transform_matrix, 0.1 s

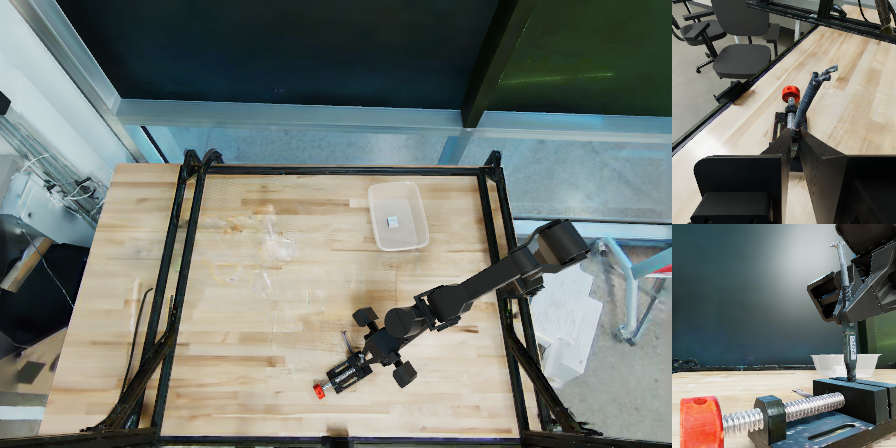R 409 204 93, 66 45 -60, 56 -83 -1, 4. Camera 473 306 1051, 0 -43 -90, -100 -1 1
matrix: 0.502 0.559 0.660 0.409 0.331 -0.829 0.450 0.204 0.799 -0.008 -0.602 0.093; gripper: 0.004

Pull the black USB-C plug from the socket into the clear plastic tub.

matrix: 0.507 0.561 0.655 0.409 0.333 -0.828 0.451 0.204 0.795 -0.010 -0.606 0.104; gripper: 0.000
